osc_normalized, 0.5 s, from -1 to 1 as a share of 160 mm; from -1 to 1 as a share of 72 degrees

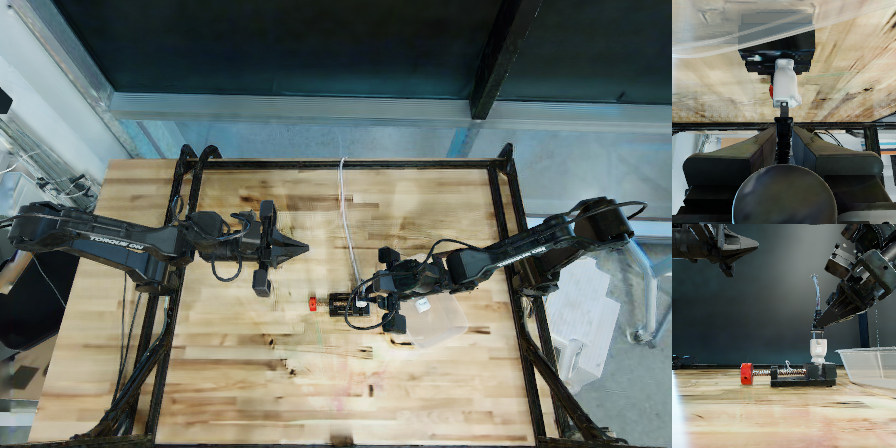R 411 55 105, 77 2 -64, -2 100 1, 12. Camera 469 304 1018, 1 -43 -90, -100 -1 -1

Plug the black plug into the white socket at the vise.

[0.001, -0.005, -0.062, 0.000, -0.001, 0.000, 1.00]
